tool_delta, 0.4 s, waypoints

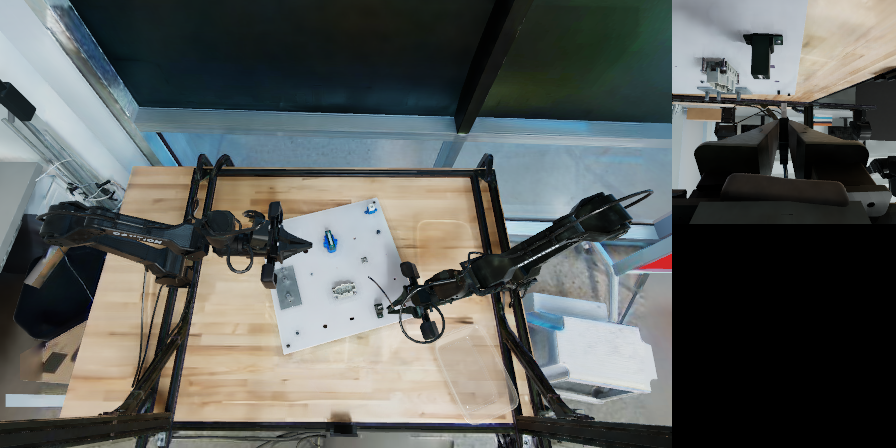R 140 905 203, -84 51 -19, 23 1 -97, 7. Camera 1028, 0 90 44, 100 0 0

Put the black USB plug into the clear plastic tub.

R521573423519539515493
